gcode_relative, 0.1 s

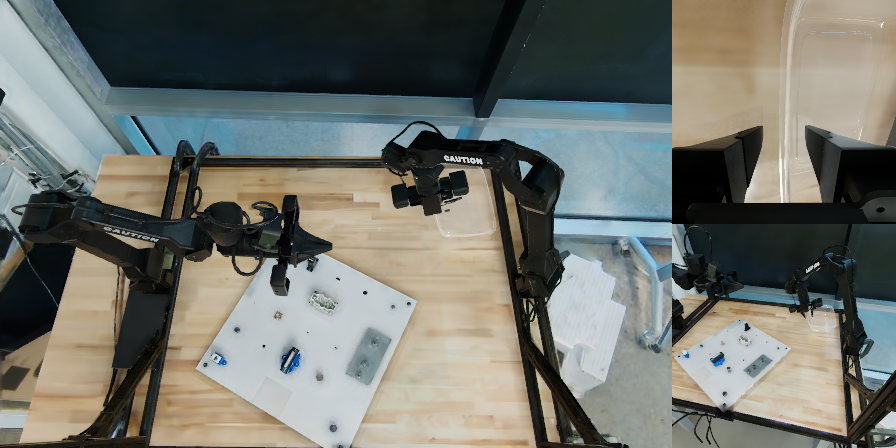R 223 -225 45, -32 -3 -95, -95 -8 32, 36. Camera 470 309 1029, 1 -43 -90, -100 -2 0

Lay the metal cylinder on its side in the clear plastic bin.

G91 G1 X4.5 Y1.5 Z13.8 A0.2 B-0.1 C-0.1 S36.4
